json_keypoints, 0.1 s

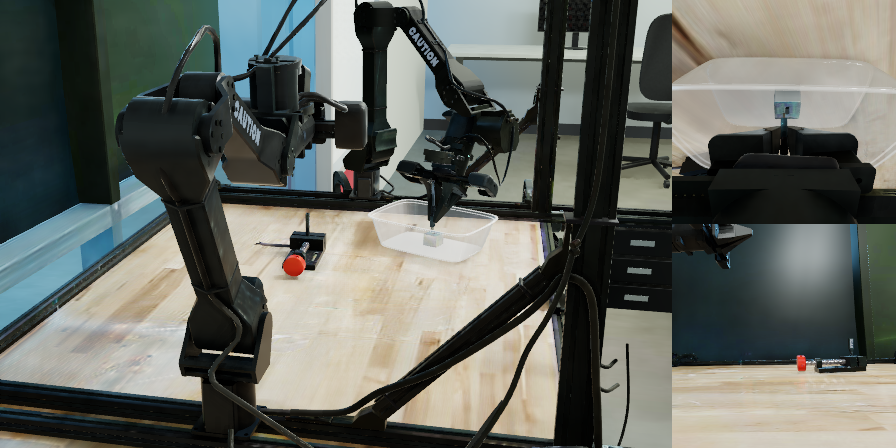R 221 159 55, 49 -25 -84, 43 90 -2, 6. Camera 1664 246 489, -94 -17 -30, -18 98 0
{"arm": {"points": [162.4, 189.1, 155.4, 215.5, 147.8, 55.2, 226.5, 171.1, 54.7]}}

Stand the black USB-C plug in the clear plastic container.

{"arm": {"points": [162.6, 189.1, 150.3, 216.7, 150.3, 50.0, 225.2, 168.4, 49.6]}}
